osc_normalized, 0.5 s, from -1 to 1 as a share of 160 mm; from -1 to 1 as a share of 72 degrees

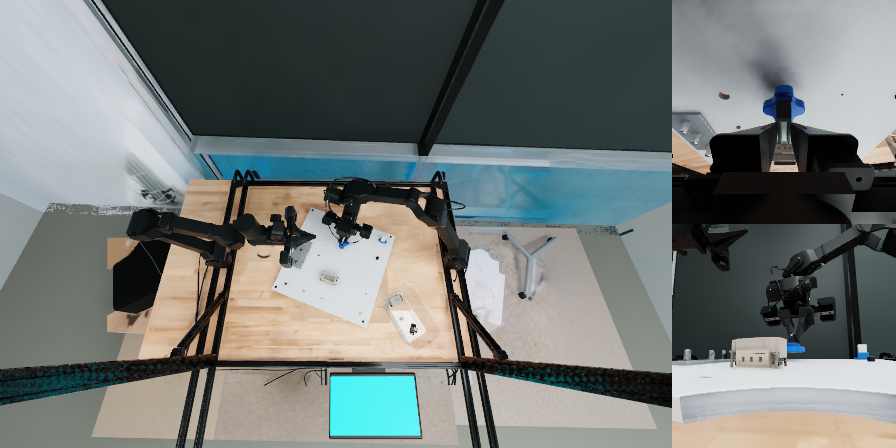R 439 -65 86, 17 47 -87, -94 35 0, 12. Camera 467 311 1029, 0 -42 -91, -100 -2 0

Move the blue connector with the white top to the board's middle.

[0.024, 0.073, 0.007, 0.000, 0.000, 0.000, 1.00]
